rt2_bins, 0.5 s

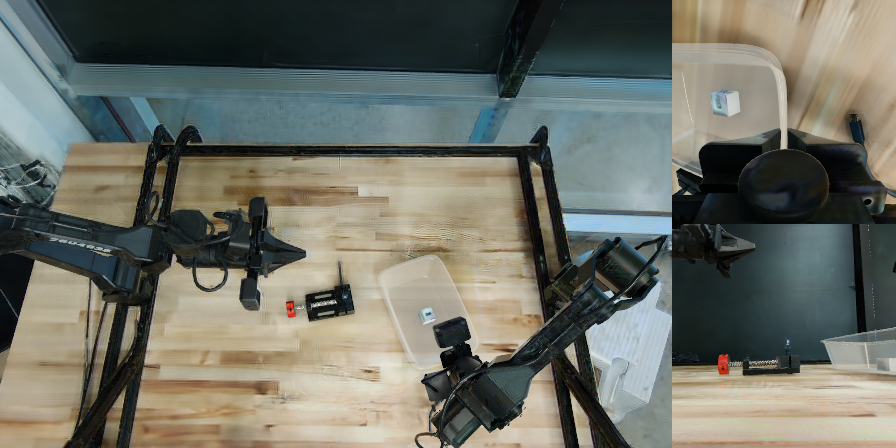R 258 143 63, 15 -40 -90, -30 85 -43, 6. Camera 467 297 1029, 1 -42 -91, -100 -2 -1

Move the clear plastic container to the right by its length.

0 128 82 143 128 128 128 255
